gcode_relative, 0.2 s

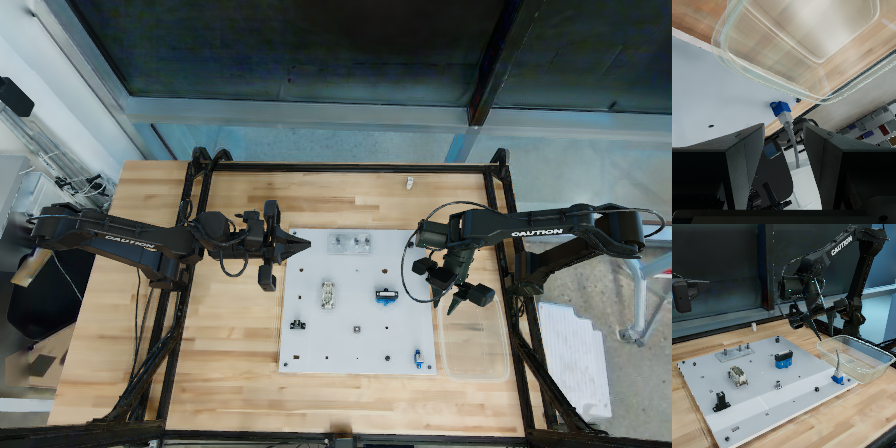R 225 84 111, 17 69 -70, -73 57 39, 32. Camera 467 306 1038, 2 -43 -90, -100 -2 -1

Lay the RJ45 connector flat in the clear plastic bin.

G91 G1 X9.5 Y11.3 Z-2.6 A2.4 B-5.2 C5.4 S31.8
